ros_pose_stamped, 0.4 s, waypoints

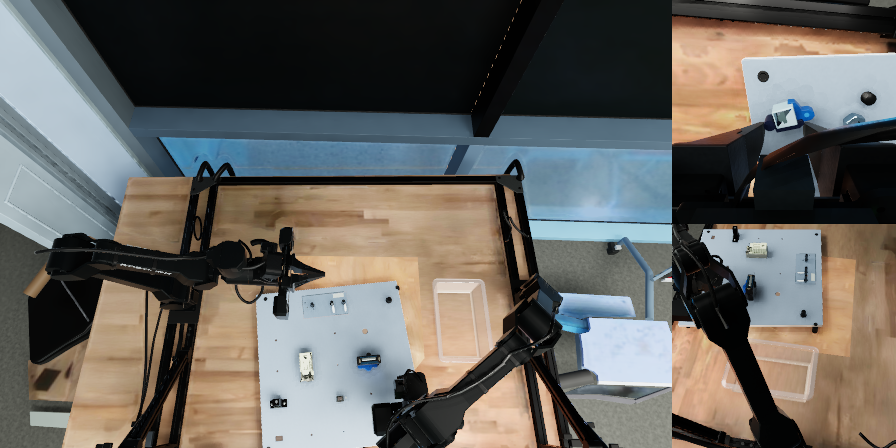R 330 281 69, 0 0 -100, 100 9 0, 33. Camera 489 262 1089, 2 -41 -91, -100 -2 -1
pose: {position: {x: 0.3297, y: 0.2807, z: 0.0689}, orientation: {x: 0.674, y: 0.739, z: 0.000, w: 0.003}}
gripper: {position: 0.0325}

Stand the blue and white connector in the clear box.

pose: {position: {x: 0.3326, y: 0.2486, z: 0.0691}, orientation: {x: 0.673, y: 0.740, z: 0.002, w: 0.007}}
gripper: {position: 0.0263}
